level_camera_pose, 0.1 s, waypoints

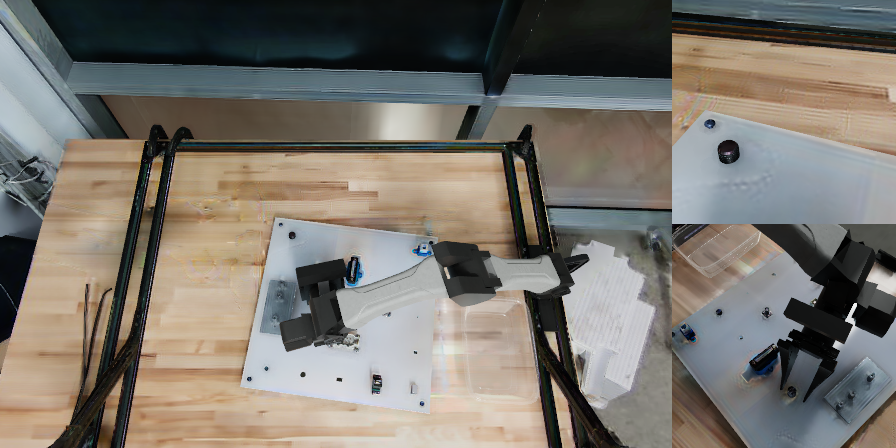R -37 998 337, -20 35 92, 98 0 21, 43. Camera 1040, 0 91 41, 100 0 0
R491749334480535592598500521043

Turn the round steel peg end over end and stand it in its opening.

R491750334479536591598500522043
